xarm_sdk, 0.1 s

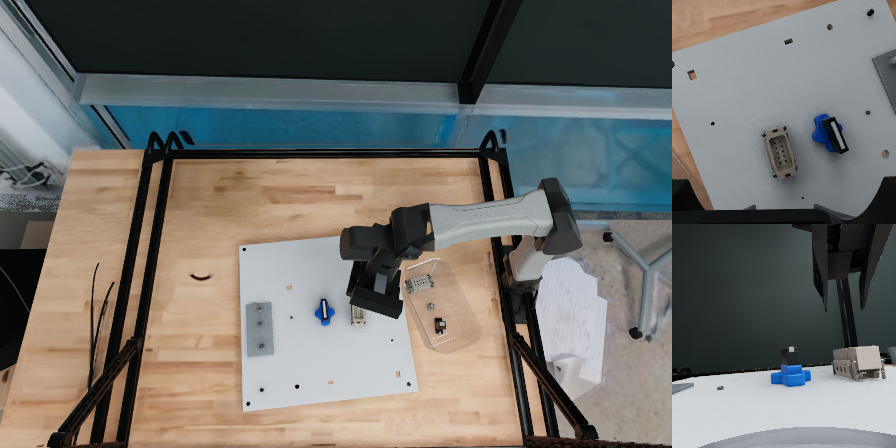R 366 43 136, 23 36 -91, 95 -27 14, 50. Camera 446 312 1061, -1 -41 -91, -100 0 1
arm.set_servo_cartesian([365.7, 42.7, 136.4, 171.3, -23.7, 77.7])
arm.set_gripper_position(571)

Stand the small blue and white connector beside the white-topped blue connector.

arm.set_servo_cartesian([347.7, -12.6, 123.9, 172.5, -25.7, 49.6])
arm.set_gripper_position(512)
